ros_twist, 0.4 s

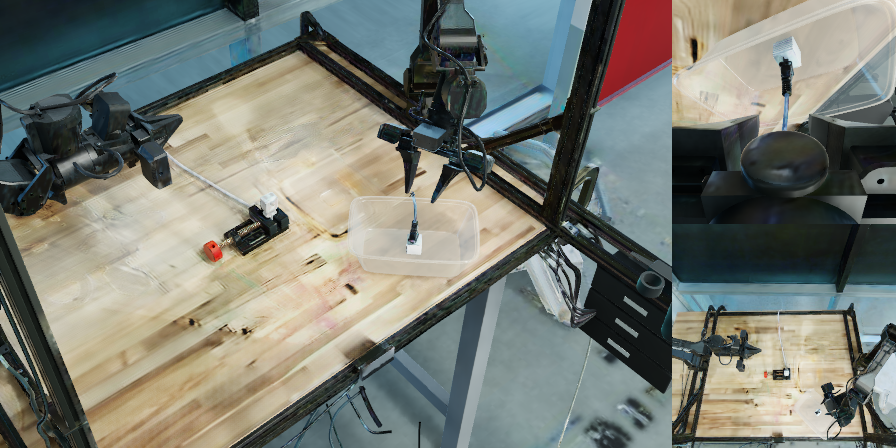R 237 237 117, 54 22 -82, -37 93 0, 43. Camera 968 913 1035, -44 -55 -71, -78 63 0

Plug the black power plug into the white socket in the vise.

twist: {linear: {x: 0.006, y: 0.006, z: -0.046}, angular: {x: -0.01, y: 0.01, z: 0.01}}
gripper: {position: 0.042}
